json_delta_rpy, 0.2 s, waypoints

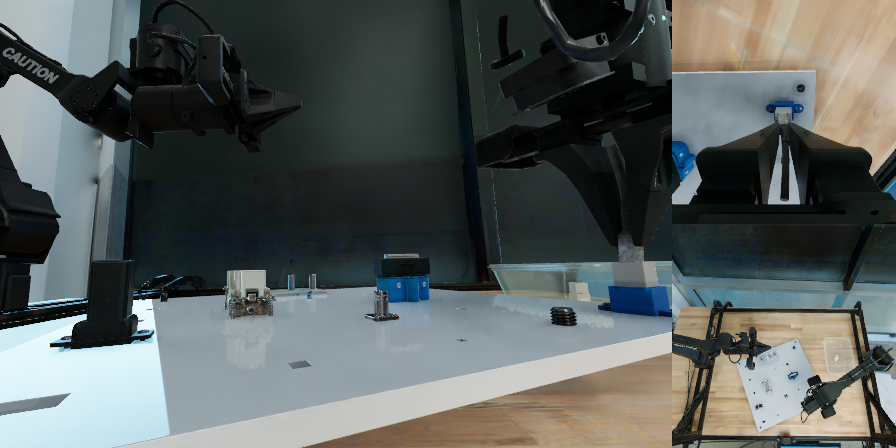R 297 181 84, -4 -8 -100, -38 92 -6, 8. Camera 485 385 64, 1 -99 14, -100 -2 -2

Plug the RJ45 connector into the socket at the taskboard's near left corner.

{"arm": {"position": {"x": -1.9, "y": -4.0, "z": -12.0}, "rotation": {"roll": 4.9, "pitch": -2.0, "yaw": -0.3}, "grip": 0.00}}
